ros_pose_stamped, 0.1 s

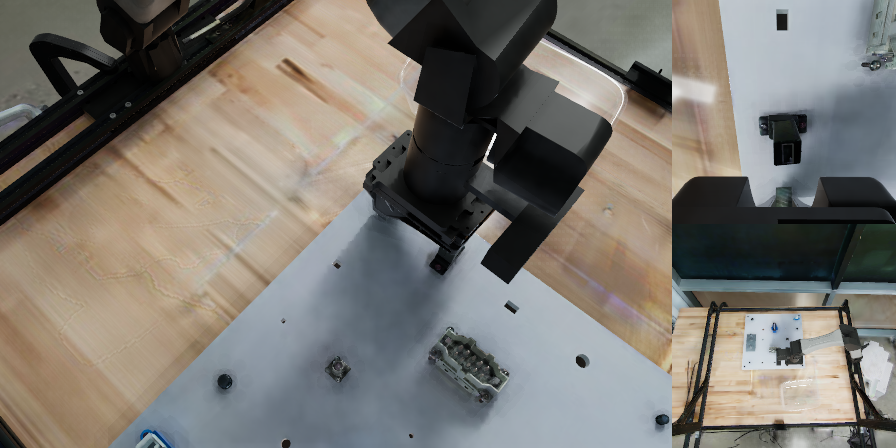R 334 23 48, 0 -4 -100, 0 -100 4, 13. Camera 481 -209 537, -30 33 -89, 74 67 -1
pose: {position: {x: 0.3341, y: 0.0235, z: 0.0482}, orientation: {x: 1.000, y: -0.002, z: 0.000, w: 0.023}}
gripper: {position: 0.0129}

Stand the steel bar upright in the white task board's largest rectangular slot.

pose: {position: {x: 0.3340, y: 0.0238, z: 0.0485}, orientation: {x: 1.000, y: 0.002, z: -0.005, w: 0.003}}
gripper: {position: 0.0000}
